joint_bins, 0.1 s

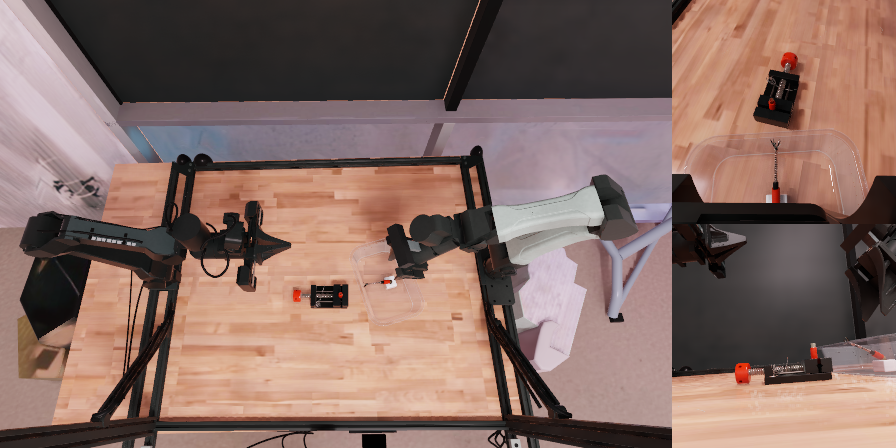R joints 2 63 39 -21 -7 -8, 288 25 113, 69 15 -71, 21 -98 0, 49. Camera 447 323 1062, -1 -41 -91, -100 1 1

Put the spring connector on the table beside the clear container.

128 131 130 127 126 128 174
